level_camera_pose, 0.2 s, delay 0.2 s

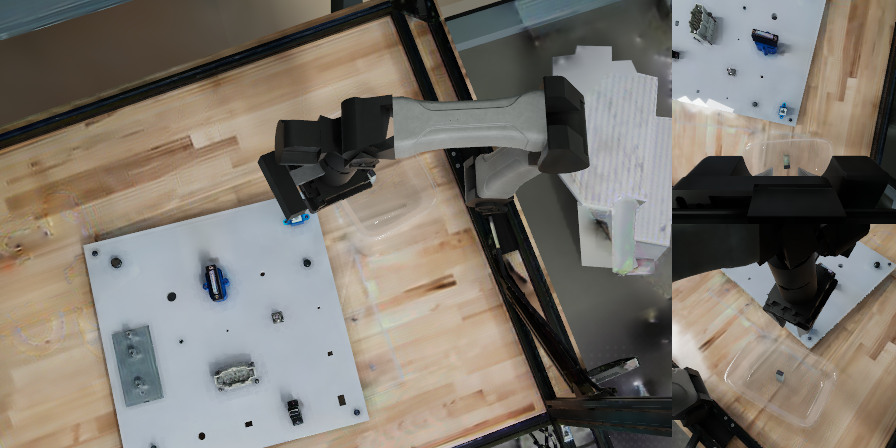R 13 1282 322, -25 96 -10, -46 -3 89, 37. Camera 1442, 0 98 19, 100 0 0
R503820331475596490454497589037

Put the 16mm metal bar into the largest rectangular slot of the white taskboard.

R511833338497600498448500586037
